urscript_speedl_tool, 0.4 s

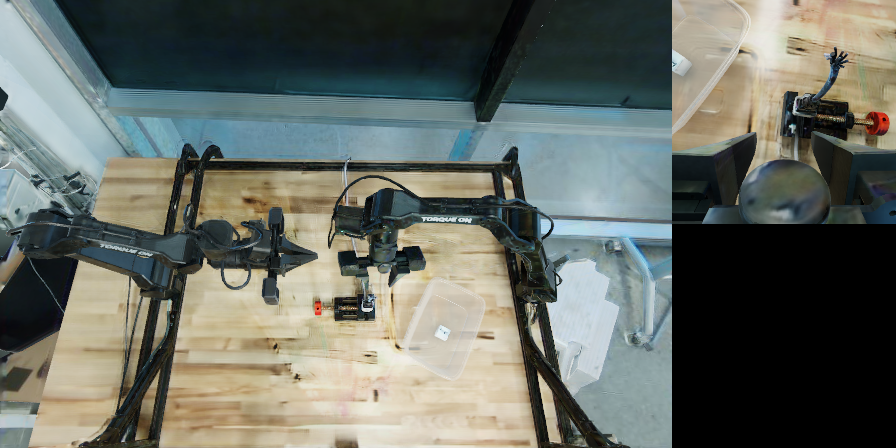R 111 929 272, -1 89 -46, -99 -6 -10, 50. Camera 1044, 1 91 41, 100 -1 0

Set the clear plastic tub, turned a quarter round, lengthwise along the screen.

speedl(in_tool([0.051, -0.121, 0.001, 0.05, -0.17, -0.41]), a=5)
rq_move(94)
